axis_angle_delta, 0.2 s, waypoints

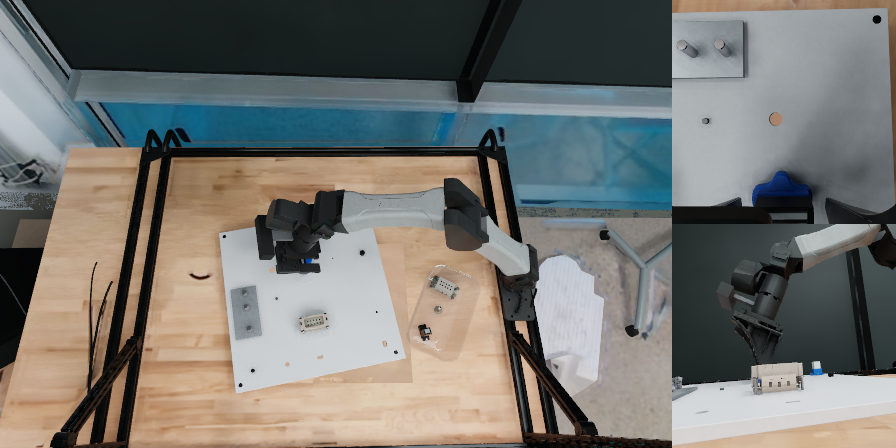R 513 -43 62, 40 8 -91, 18 -98 -1, 74. Camera 462 314 1072, -2 -40 -92, -100 1 2

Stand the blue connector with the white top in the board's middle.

position: 0.2 -0.1 0.0; rotation: -0.42 -0.78 0.45 0.8
